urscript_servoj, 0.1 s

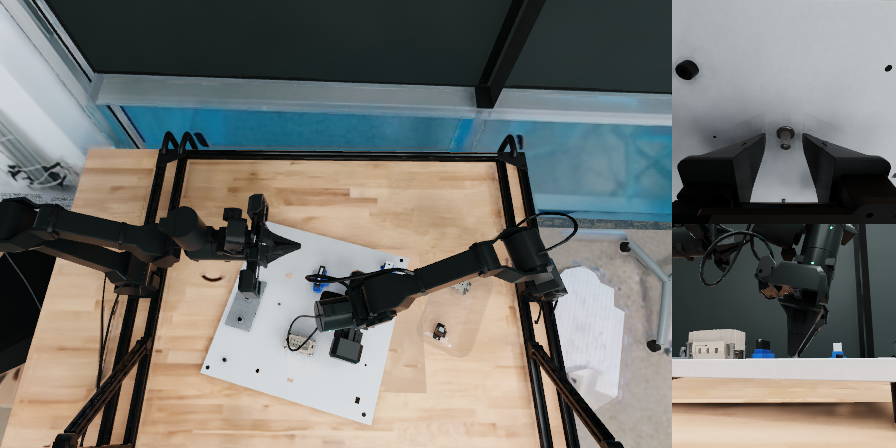R joints 14 121 91 -47 7 27, 441 91 46, 25 -6 -97, 24 97 0, 36. Camera 459 307 1029, 1 -42 -91, -100 -2 0
servoj([0.2475, 2.1127, 1.5839, -0.8155, 0.1163, 0.4768])
rq_move(141)

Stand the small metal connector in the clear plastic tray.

rq_move(255)
